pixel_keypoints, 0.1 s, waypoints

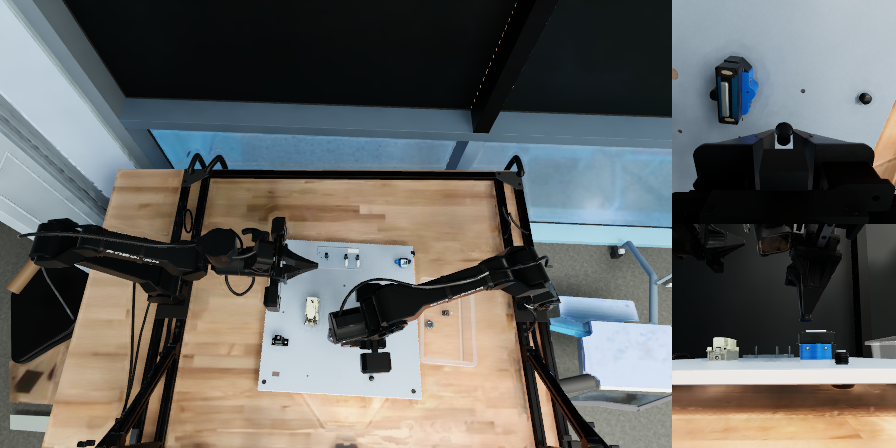R 70 249 961, -13 42 90, 5 91 -42, 14. Camera 1079, 0 -42 -91

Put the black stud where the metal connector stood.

R524659507514667503515681509
